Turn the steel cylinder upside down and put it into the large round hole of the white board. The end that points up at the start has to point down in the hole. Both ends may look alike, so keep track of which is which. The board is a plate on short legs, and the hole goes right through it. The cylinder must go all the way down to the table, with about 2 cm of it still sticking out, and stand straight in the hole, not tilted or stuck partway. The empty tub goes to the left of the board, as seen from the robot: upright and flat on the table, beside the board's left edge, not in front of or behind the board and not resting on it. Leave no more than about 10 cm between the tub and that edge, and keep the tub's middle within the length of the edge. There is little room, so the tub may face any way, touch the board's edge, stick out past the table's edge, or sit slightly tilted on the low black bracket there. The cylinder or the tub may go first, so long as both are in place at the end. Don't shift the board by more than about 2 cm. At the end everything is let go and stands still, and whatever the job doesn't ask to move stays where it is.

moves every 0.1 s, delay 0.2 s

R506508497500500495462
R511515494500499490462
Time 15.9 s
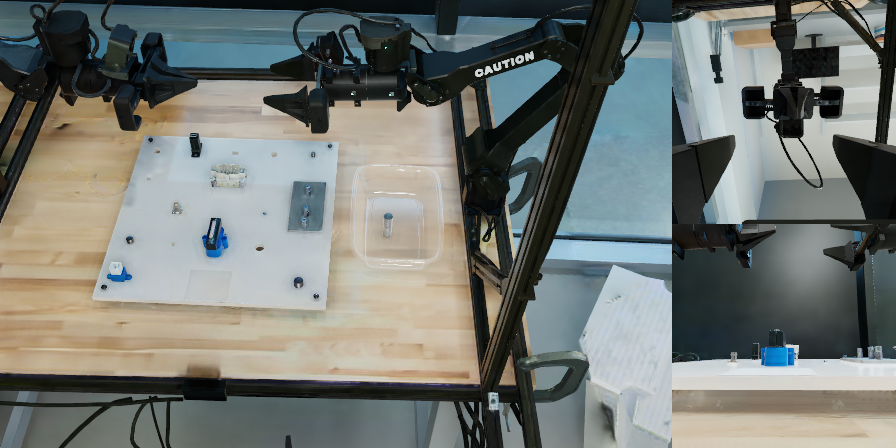C550 R473684472400506507493493400080

R517524491500498485475
R521527490500499482494
R515519493500499488500
R515519493500499487500
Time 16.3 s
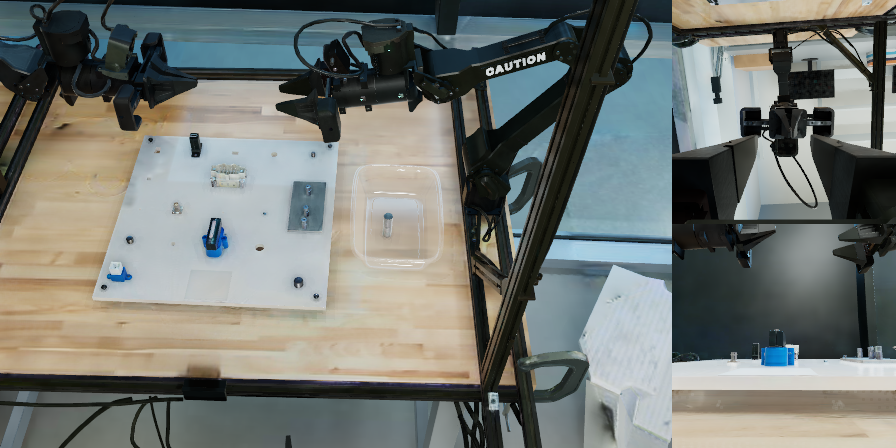C550 R480692468403524504494495400043

R518523491499499483500
R522528489499499479500
R522528490500499480500
R521526490500499480500
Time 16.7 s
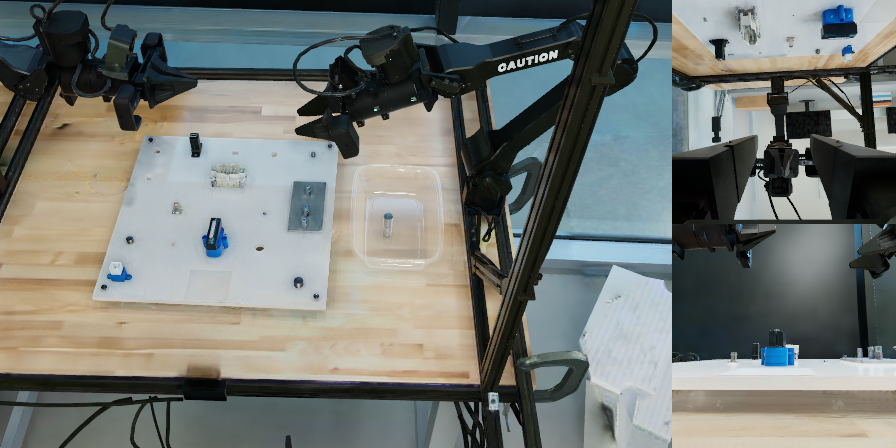C550 R487701465411545503494495400043

R521525491500499479500
R520524491500499480500
R519524491500499480500
R518522491500498480500
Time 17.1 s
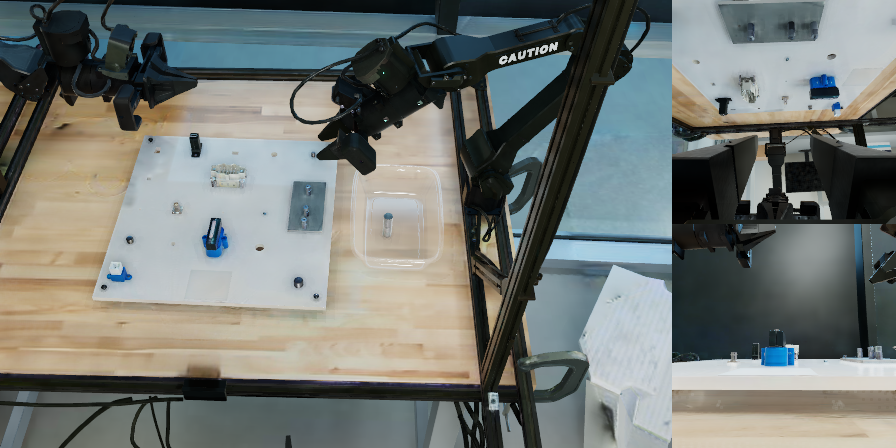C550 R496711461427568502495497400043

R518520492500499479500
R517520492500499479500
R516519492500499479500
R516518493499499480500
